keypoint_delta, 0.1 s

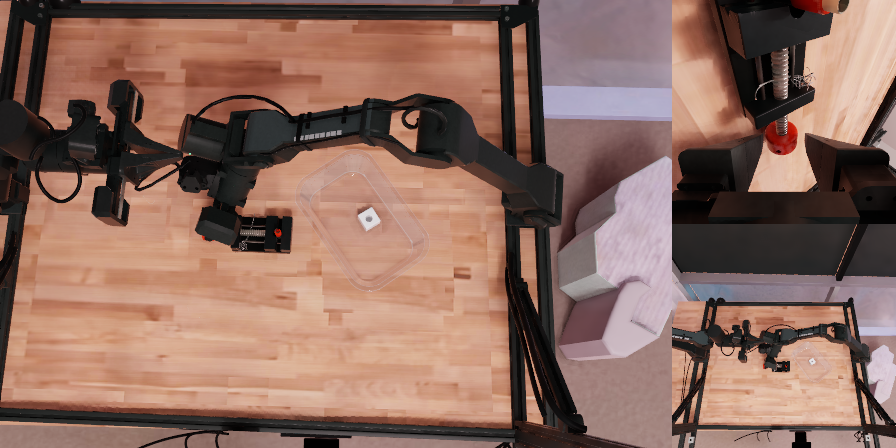R -207 1076 246, -44 74 -51, -6 -59 -81, 41. Camera 1104, 0 97 23, 100 0 0

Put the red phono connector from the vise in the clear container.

R521480503483499522488499507
